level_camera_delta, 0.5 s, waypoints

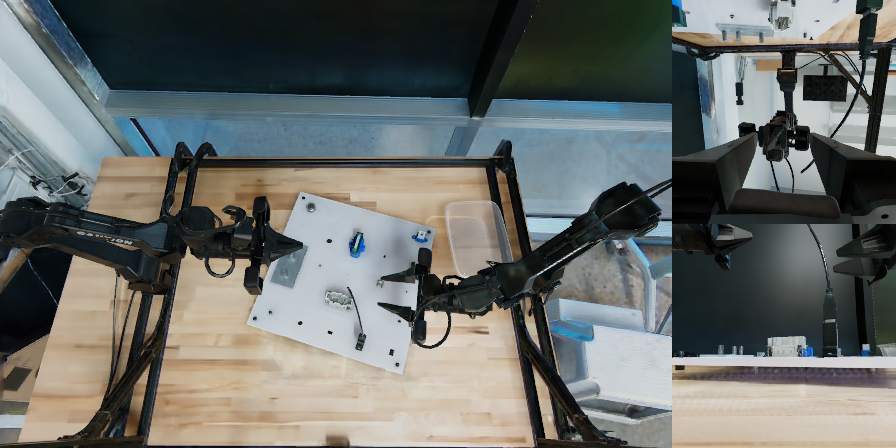R 96 820 239, -97 18 16, -16 1 -99, 50. Camera 1009, -1 90 43, 100 1 0

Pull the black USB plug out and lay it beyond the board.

R497564442499511492494
